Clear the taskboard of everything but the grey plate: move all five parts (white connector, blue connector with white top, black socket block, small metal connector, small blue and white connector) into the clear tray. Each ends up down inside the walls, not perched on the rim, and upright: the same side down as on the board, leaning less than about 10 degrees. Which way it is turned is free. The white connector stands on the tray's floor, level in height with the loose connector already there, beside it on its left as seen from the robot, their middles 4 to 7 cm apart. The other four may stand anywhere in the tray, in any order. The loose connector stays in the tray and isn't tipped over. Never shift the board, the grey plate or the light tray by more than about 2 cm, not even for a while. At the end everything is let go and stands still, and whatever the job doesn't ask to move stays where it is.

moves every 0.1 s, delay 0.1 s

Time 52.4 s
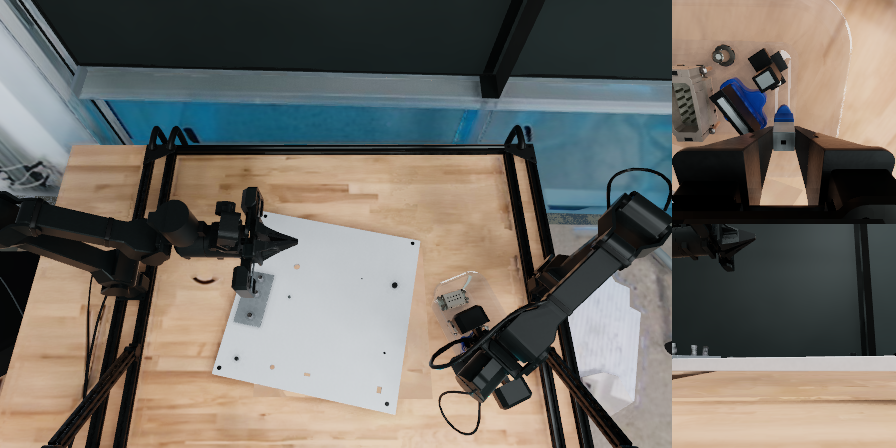C565 R573750285501600501540501409017

R501506500
R500506500
R500505500
R500504500
R500504500
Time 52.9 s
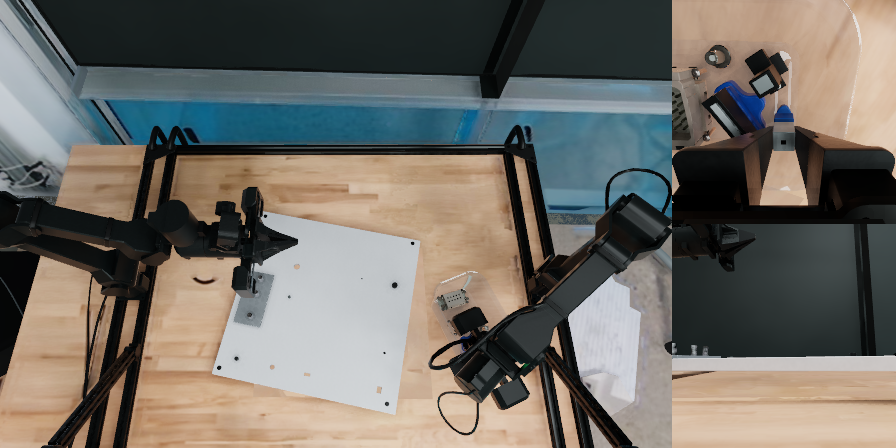C565 R573752285501600501540501409017

R500503500
hold
hold
hold
hold
R500500501500500500514
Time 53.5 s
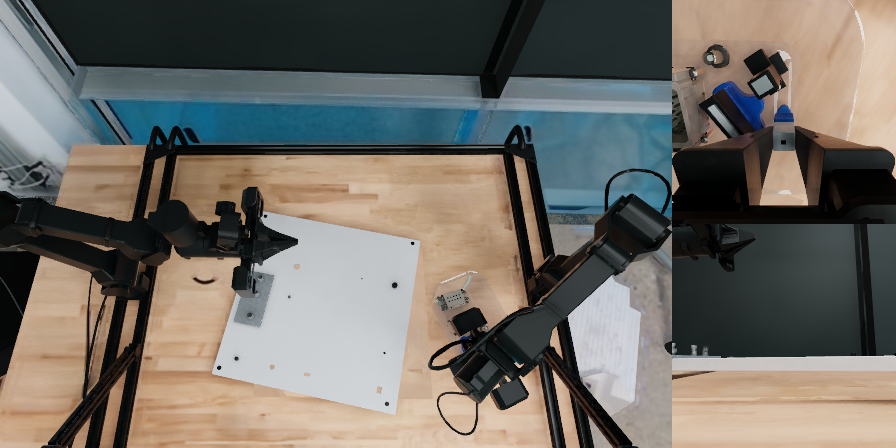C565 R573753285501600501540501409017

R501501500500500500506
hold
R501499500
R500492500
R500486499
